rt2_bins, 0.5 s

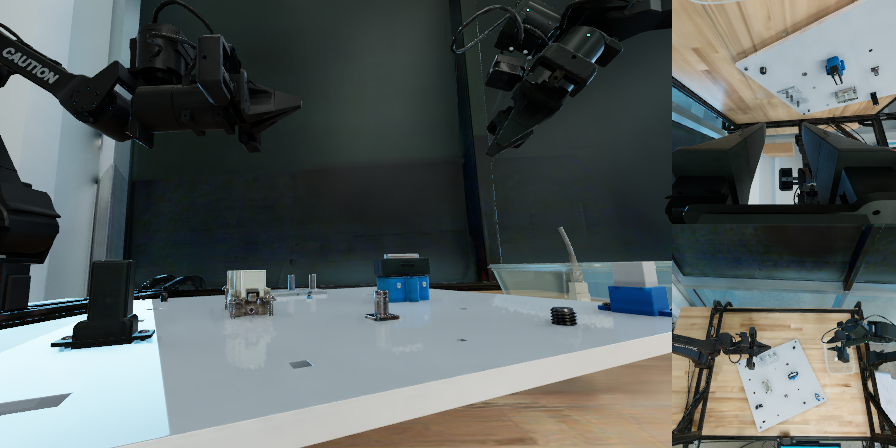R 259 -37 228, 67 -5 -74, 11 99 4, 33. Camera 485 385 64, 1 -99 14, -100 -2 -2

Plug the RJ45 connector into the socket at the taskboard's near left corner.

0 89 124 101 135 200 126 149
